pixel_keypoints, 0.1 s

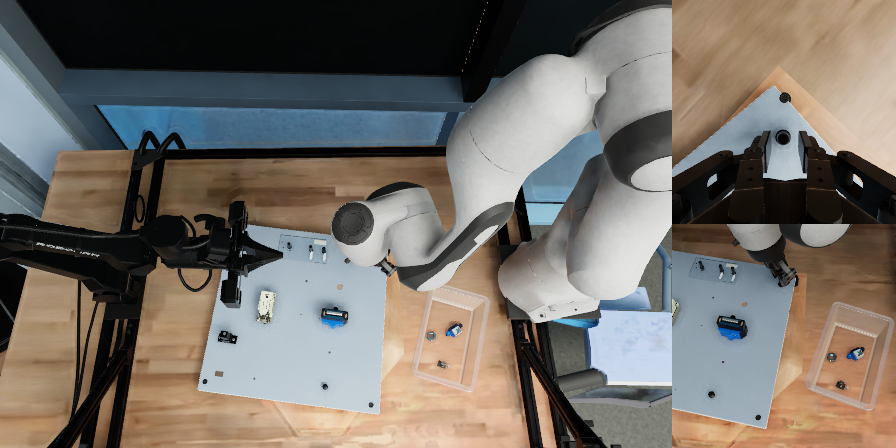R 87 73 1057, 18 22 96, 68 67 -29, 26. Camera 1070, 1 -40 -92

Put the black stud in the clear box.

R532536507529537507546561505
